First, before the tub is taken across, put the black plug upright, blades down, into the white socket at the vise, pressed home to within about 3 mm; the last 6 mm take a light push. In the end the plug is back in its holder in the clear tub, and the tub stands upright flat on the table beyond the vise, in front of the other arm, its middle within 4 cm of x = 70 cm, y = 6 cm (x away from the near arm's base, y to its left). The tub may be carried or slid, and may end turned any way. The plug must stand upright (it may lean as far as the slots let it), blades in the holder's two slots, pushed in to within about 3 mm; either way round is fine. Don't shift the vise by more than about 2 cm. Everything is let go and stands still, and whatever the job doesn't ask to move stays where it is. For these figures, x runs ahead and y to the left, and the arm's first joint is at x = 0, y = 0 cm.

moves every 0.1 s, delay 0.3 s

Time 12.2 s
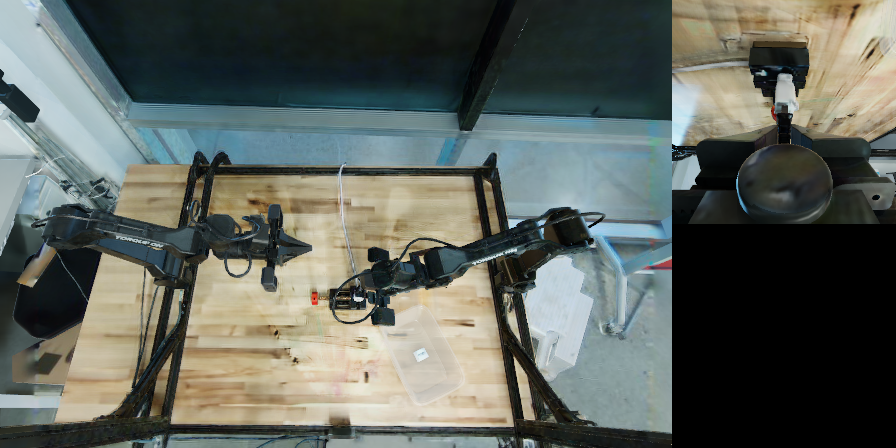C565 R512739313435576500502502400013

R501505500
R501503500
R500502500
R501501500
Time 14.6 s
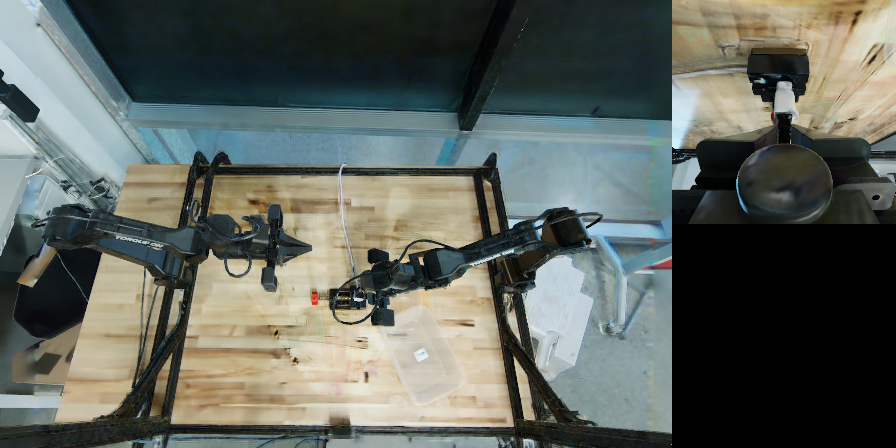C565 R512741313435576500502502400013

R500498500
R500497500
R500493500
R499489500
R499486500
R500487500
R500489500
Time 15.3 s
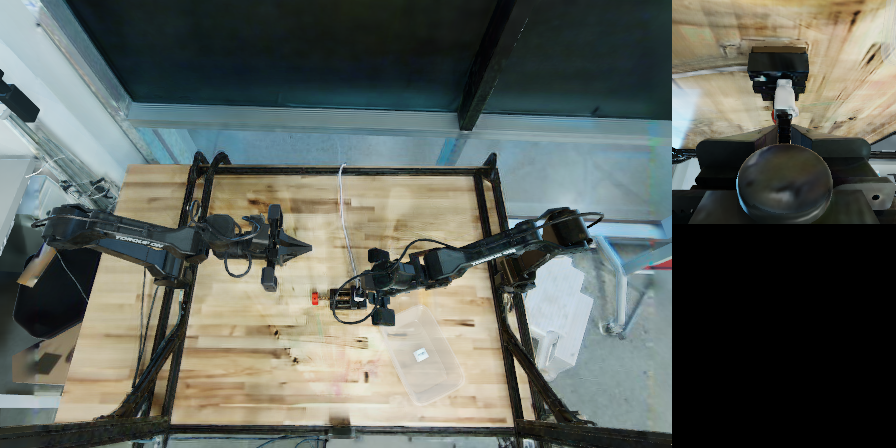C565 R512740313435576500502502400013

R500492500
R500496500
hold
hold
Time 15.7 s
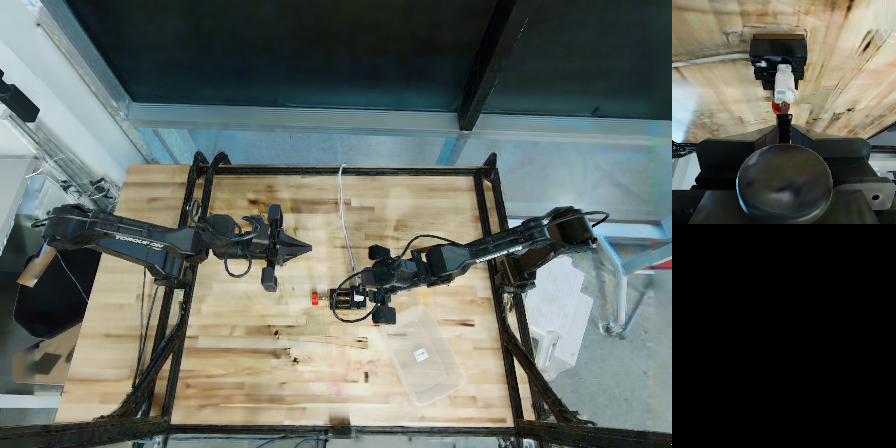C565 R512735313435576500502502400013

hold
R503500497
R507499494
R515500487500498500490
R521501482500497500490
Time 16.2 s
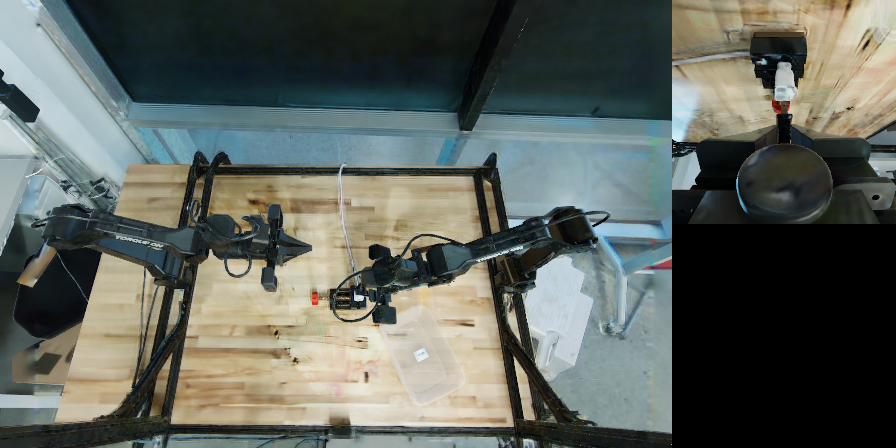C565 R512734313434576500502502400013

R526501478500496500490
R528502477500496500490
R523502480500497500490
R522502480500497500490
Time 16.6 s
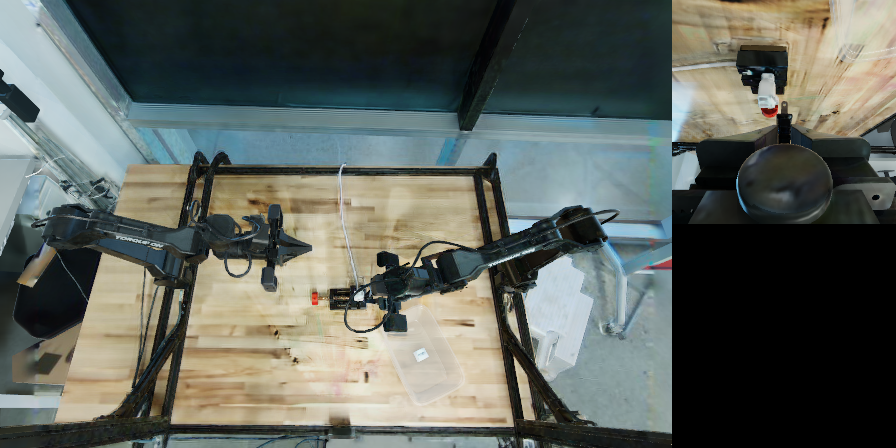C565 R519734307434575498505502400013

R526503478500496500490
R524503480500496500490
R523503481500497500490
R525503478500497500490
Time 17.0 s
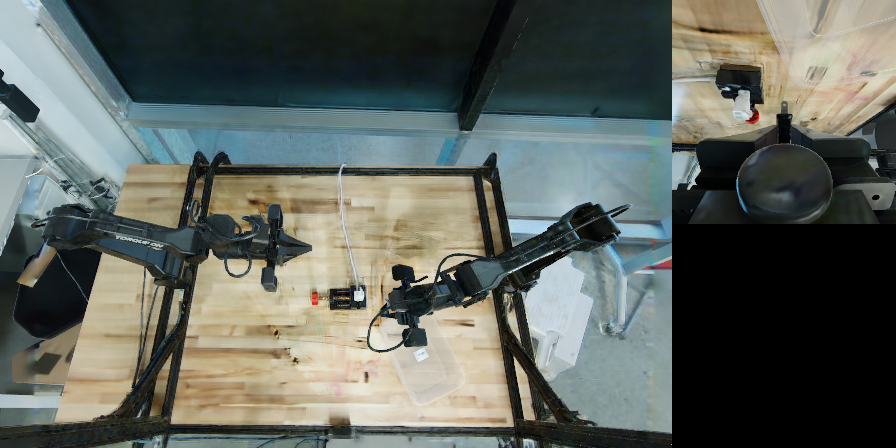C565 R529734298434575494510502401013

R523503480500497500490
R523507481500497500490
R524511480500497500490
R519510484
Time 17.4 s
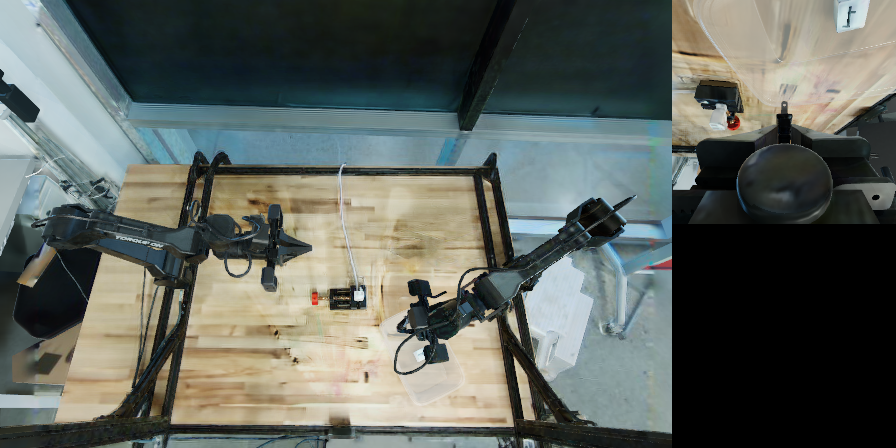C565 R539735289435575491515501401013

R514512488500499500490
R512515490
R511515491500499499490
R507511494
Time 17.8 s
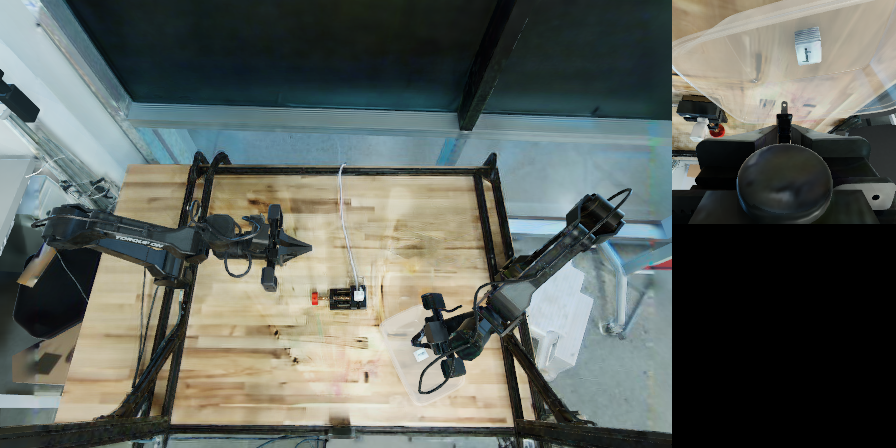C565 R547739283435575489519501402013

R505510496500499500490
R504509497
R503508498
R503507498
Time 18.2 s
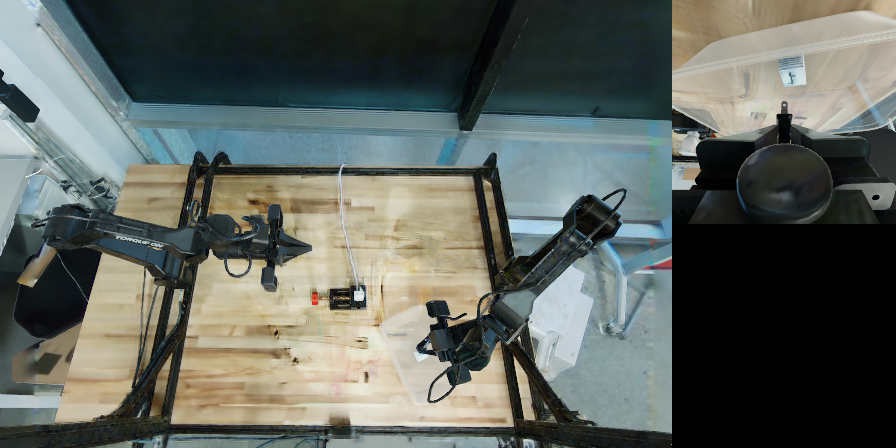C565 R551744279436575488520501402013

R502507498
R502507499
R501506500
R501506500
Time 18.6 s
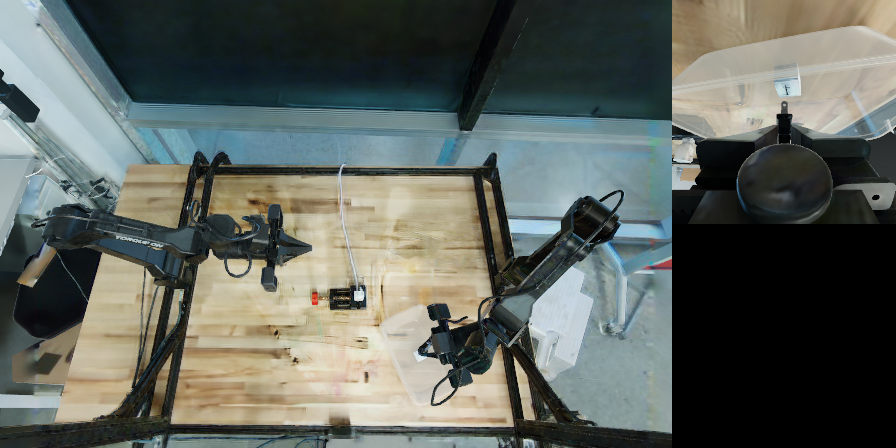C565 R552747278435575487521501402013

R501504500
R501502500
hold
hold
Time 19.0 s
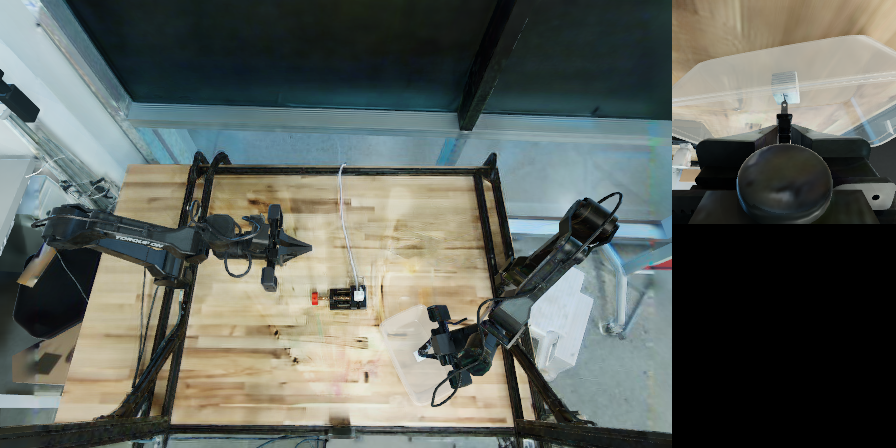C565 R552749278435575487521501402013

hold
R500502501
R499503501
R499504500
R500504500
R500505500
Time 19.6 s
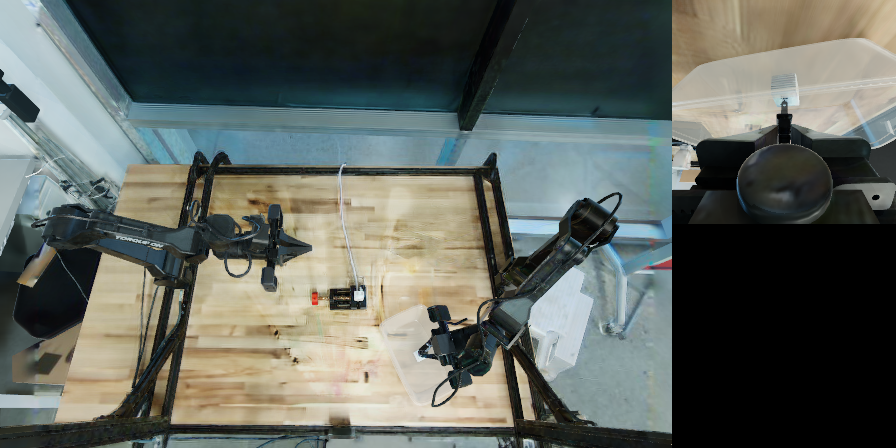C565 R552749278435575488521501402013

R500506500
R500505500
R501504500
R501503500
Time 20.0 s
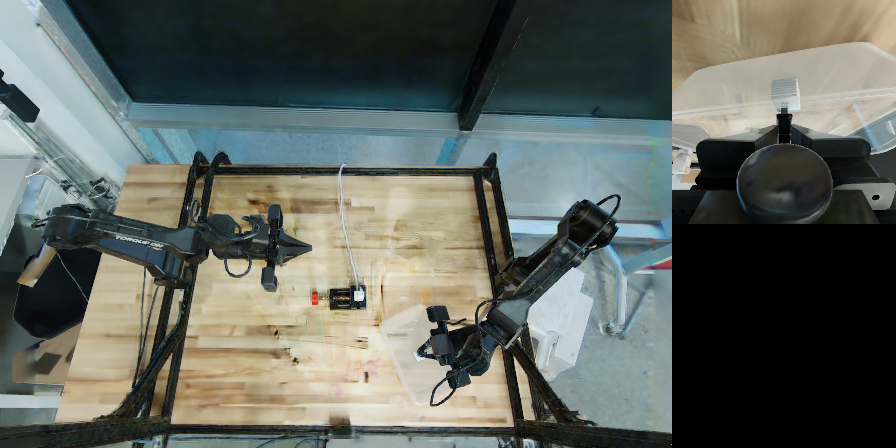C565 R552751278435575488520501402013

R501502500
hold
hold
hold
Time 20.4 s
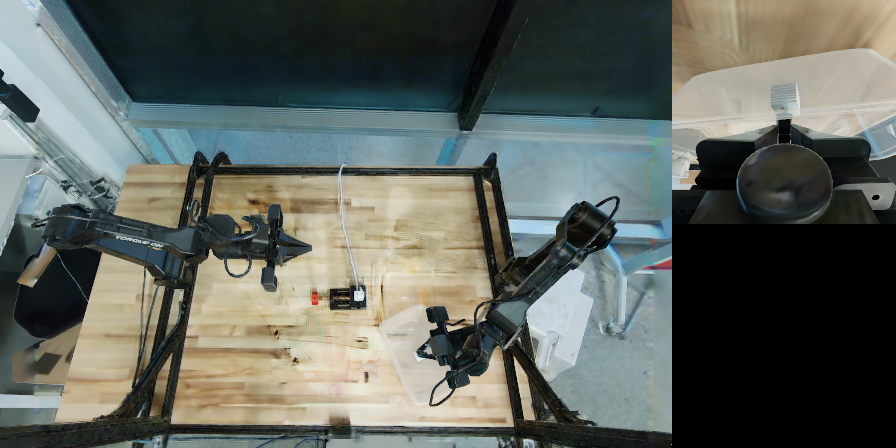C565 R552752278435575488520501402013

R500501501501499500517
R500500500500499500517
R500501500500500500514
hold
hold
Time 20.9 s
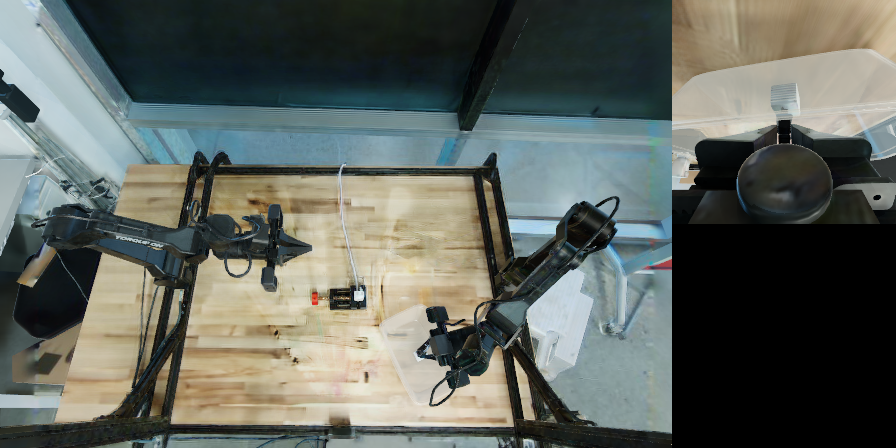C565 R552753278435575487521502402020

hold
hold
hold
hold
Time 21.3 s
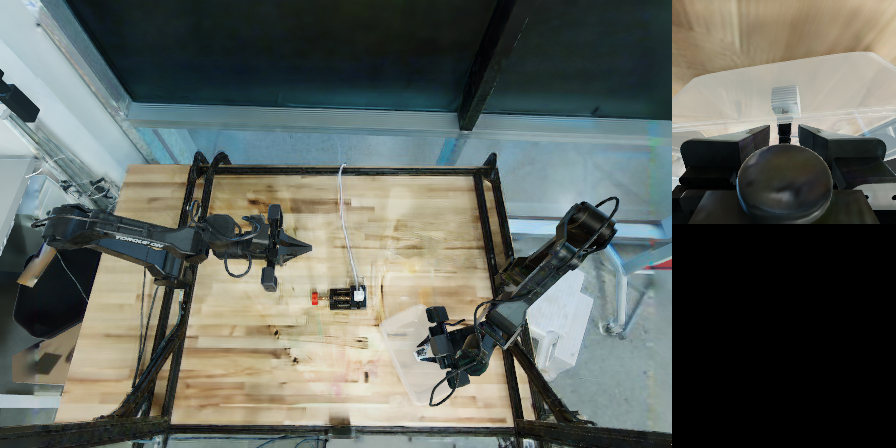C565 R552753278435575488521502402028

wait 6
R503496500500498500500
R506494501501497501500
R511488503501493502500
R515484504502490503500
R517482505502487504500
R516482505503485505500
R512487507503483505500
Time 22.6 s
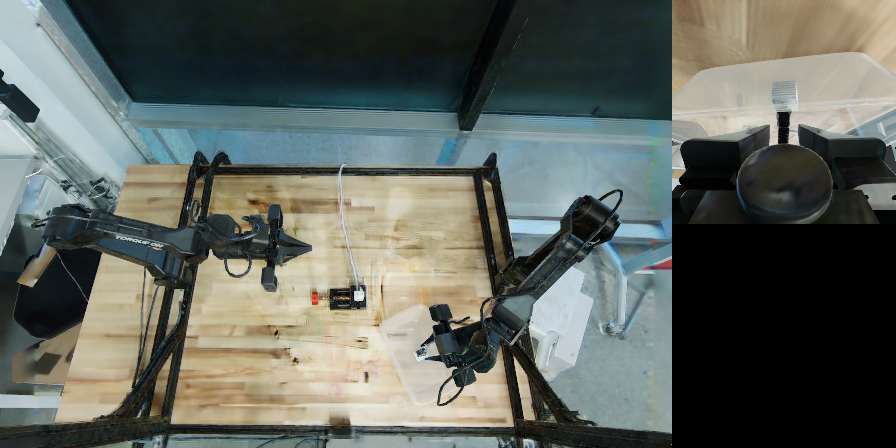C565 R555749279435574484527503404028

R509492507503482505500
R506496508503482505500
R505496507503482506500
R505497507503482506500
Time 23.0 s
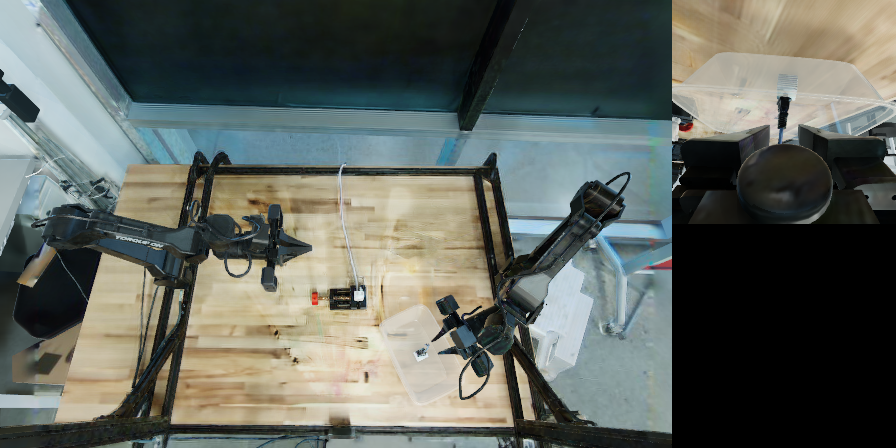C565 R561743281434570473546509412028

R506497507502482505500
R505497508502482505500
R505497507503481505500
R505497507503482506500
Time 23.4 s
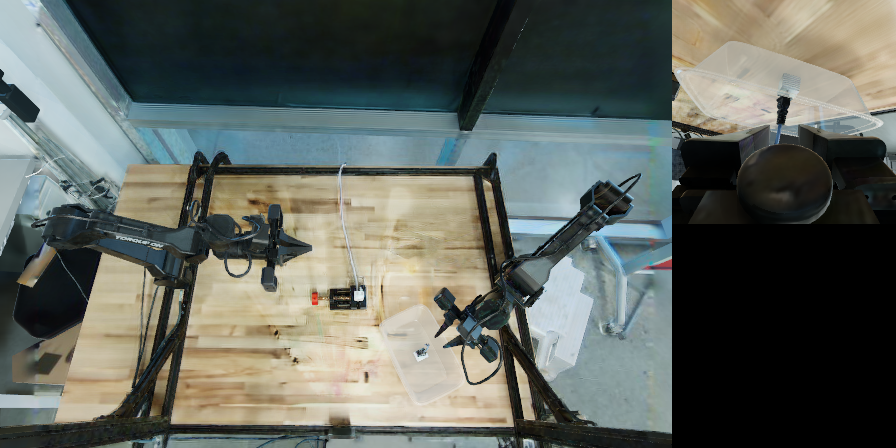C565 R563741284438567459566517427028

R505497507503482506500
R504498507503482506500
R504499507502482505500
R502500506503481506500
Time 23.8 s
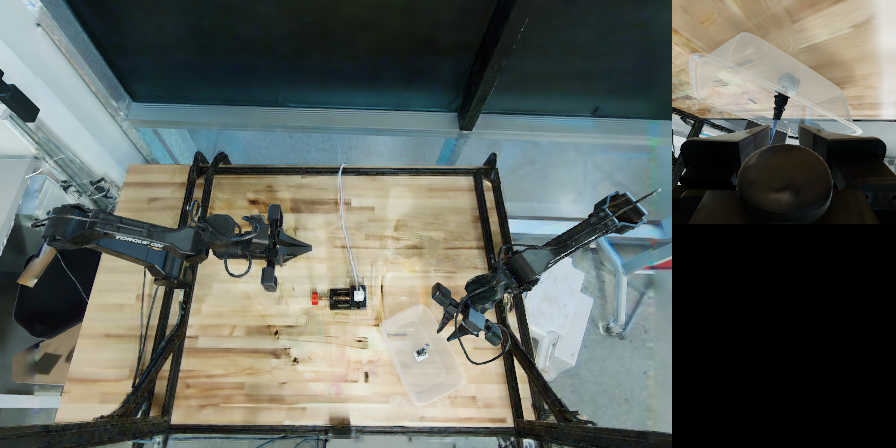C565 R564740288445564447581524446028

R501502506503482505500
R501503505503482506500
R500504505502482506500
R500504505502482506505
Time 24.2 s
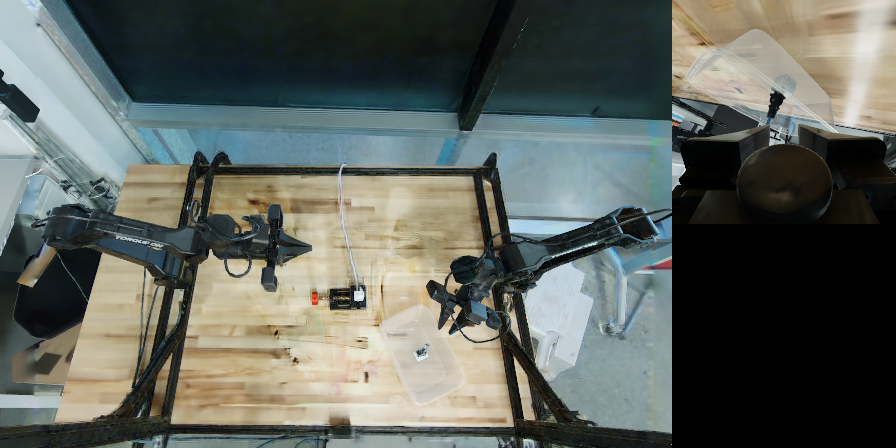C565 R565740291455562436589533469028

R500504505503482506505
R500504505503482505505
R499503505503481506500
R500503505502483505500
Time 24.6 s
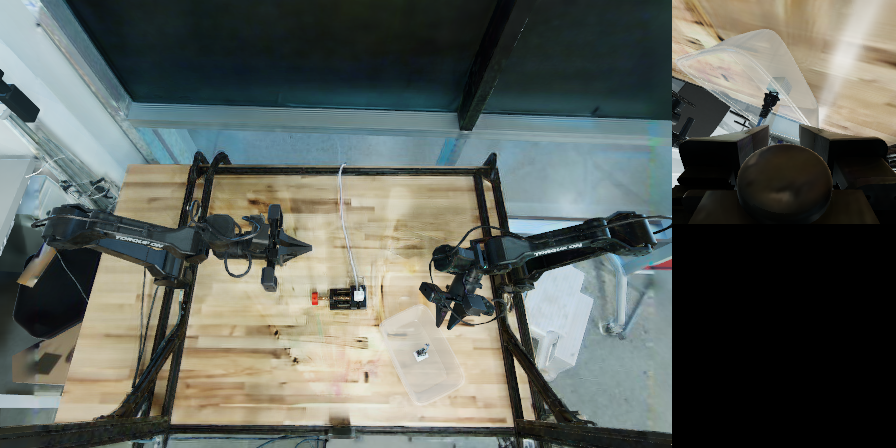C565 R565741293465562429591540490029

R500503505502485505500
R500503504502488504500
R499503503502489504500
R499503503502488503500
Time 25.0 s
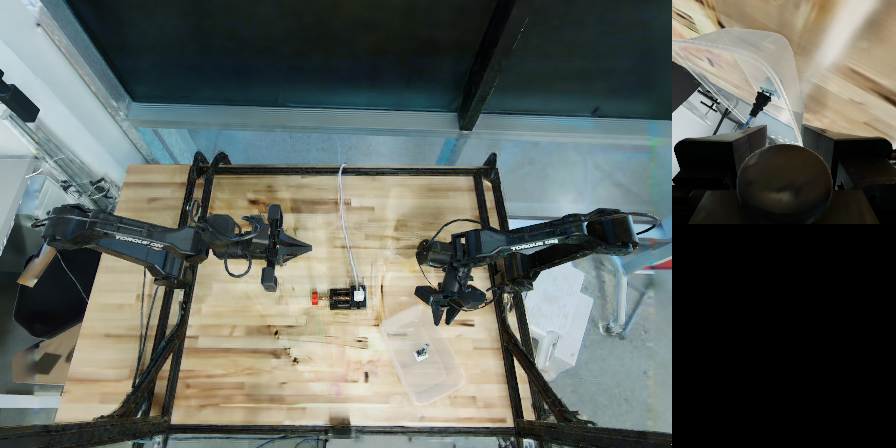C565 R565743295480563425587547516034

R500502503501490503500
R501501502501493502500
hold
hold
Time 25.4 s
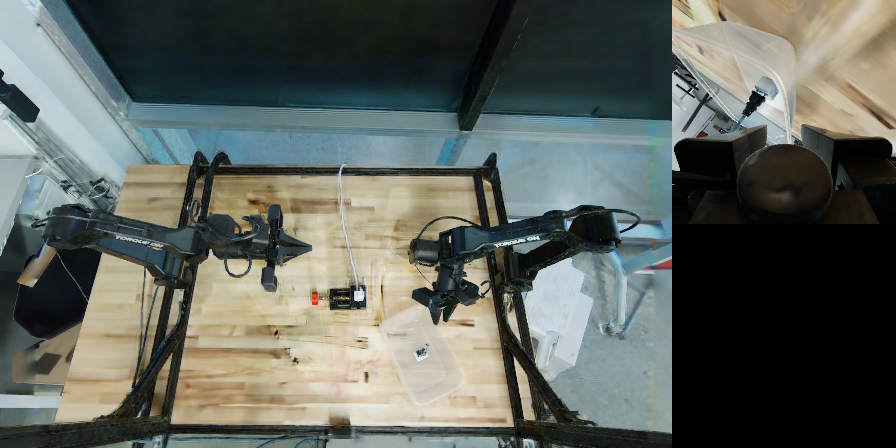C565 R564744297489564424580551531034

hold
hold
R500502498
R500504496
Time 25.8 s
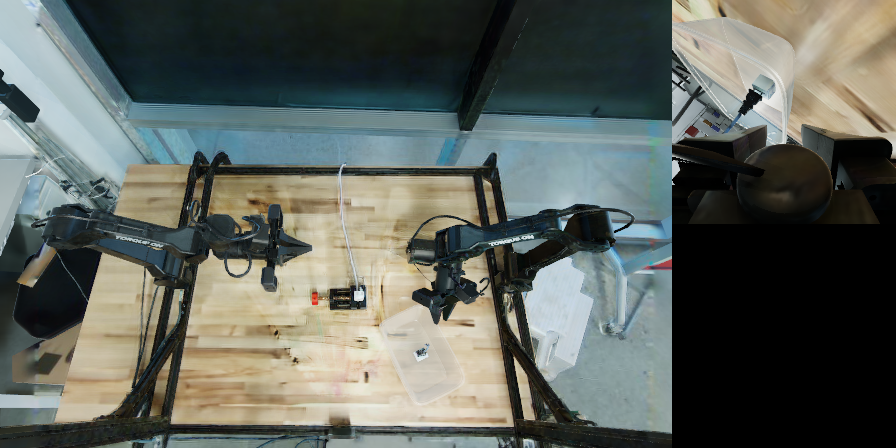C565 R564744297492564424579551535034

R500507492
R500509489
R500509488
R500508490
R500507492
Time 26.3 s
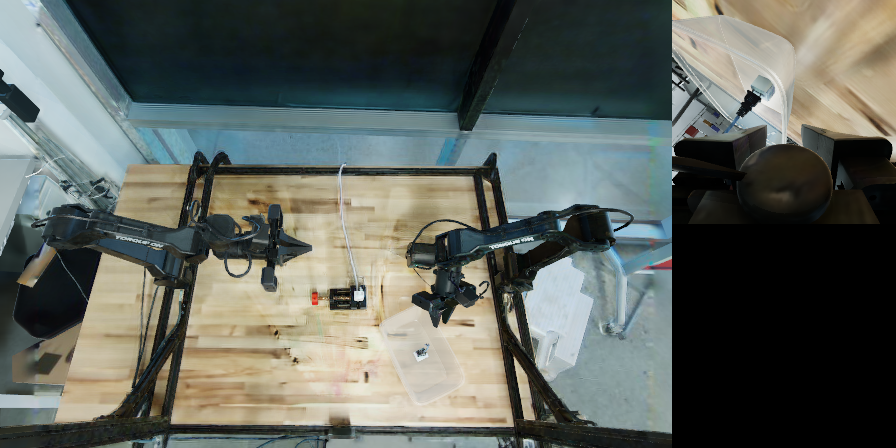C565 R564746295492564424578551535034

R501506494
R500504495
R500504496
R500504496
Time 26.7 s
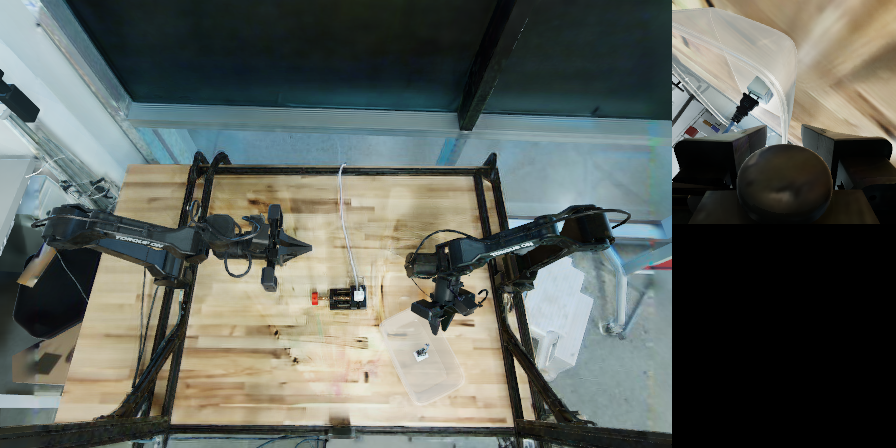C565 R564749291492564424578551535034

R501504496
R500503497
R500502497
R500501498500500500466
